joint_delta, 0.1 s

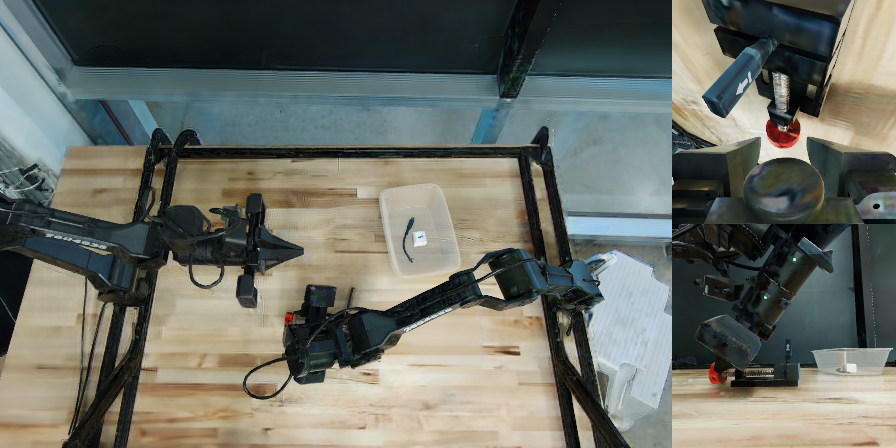R joints 17 136 99 -21 35 6, 557 71 42, 59 -41 -70, 13 90 -42, 42. Camera 455 317 1042, 2 -43 -90, -100 -2 -2

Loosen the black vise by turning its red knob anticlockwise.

R494514510510497492501
